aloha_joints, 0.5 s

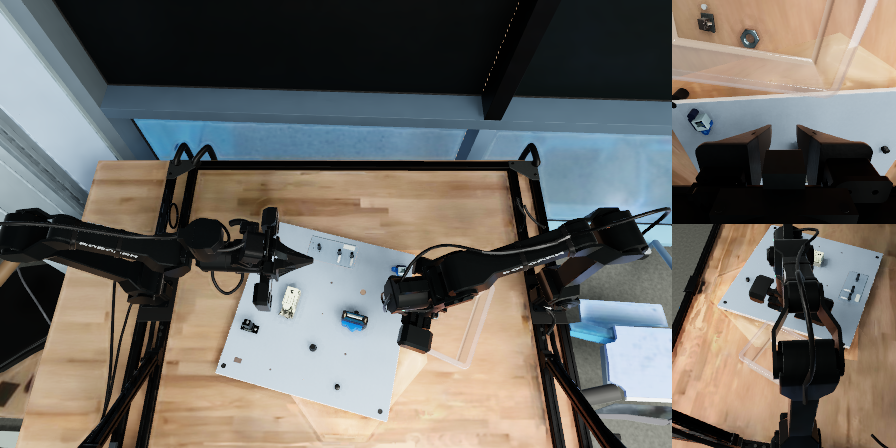R joints 12 94 67 -50 4 26, 327 60 99, 23 -1 -97, 24 97 5, 24. Camera 470 309 1046, 2 -43 -90, -100 -2 -1
[0.210, 1.633, 1.162, -0.880, 0.062, 0.453, 0.30]

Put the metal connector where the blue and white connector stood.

[0.157, 1.365, 0.881, -0.874, 0.039, 0.472, 0.30]
